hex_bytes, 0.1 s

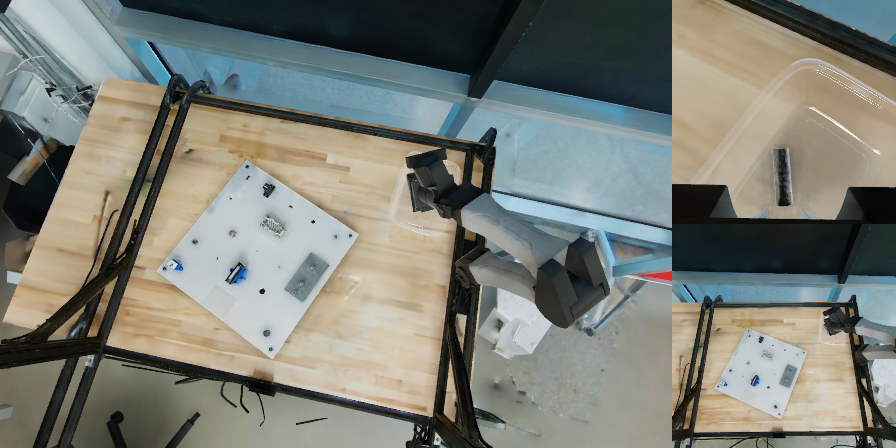R 226 917 301, -12 86 50, 97 -2 26, 28. Camera 945, 0 97 25, 100 0 0

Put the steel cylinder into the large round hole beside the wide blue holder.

8067F982A800800800A23
